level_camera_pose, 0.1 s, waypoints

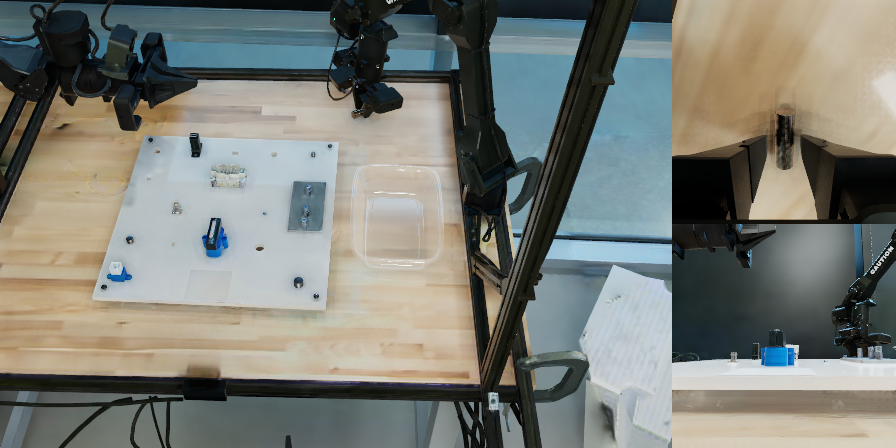R 56 999 1153, -9 100 -4, 48 1 -88, 27. Camera 1015, 0 76 64, 100 0 0
R514750538491600496548501412027

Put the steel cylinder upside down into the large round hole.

R513749538518598511547501412026
